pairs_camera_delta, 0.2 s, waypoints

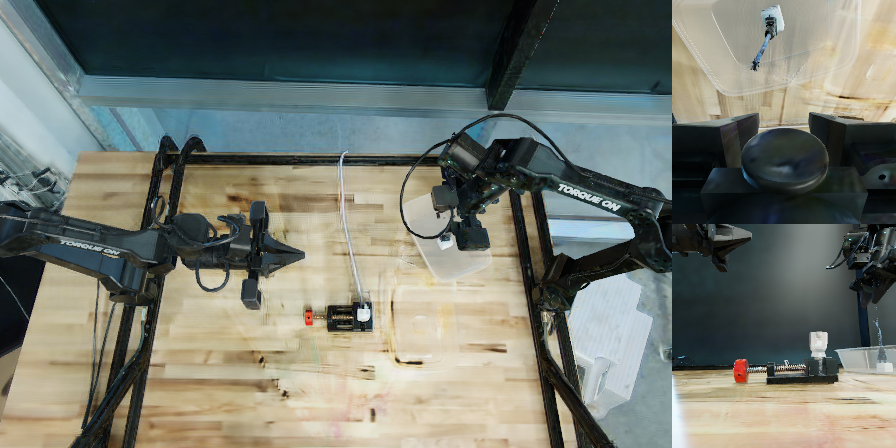R 227 -7 955, -31 41 85, 10 91 -41, 45. Camera 1040, 0 -42 -91

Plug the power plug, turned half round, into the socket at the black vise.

position x=+10 y=-4 z=+11 rotation rx=+0.3 ry=+5.1 rz=-2.7 grip=-6
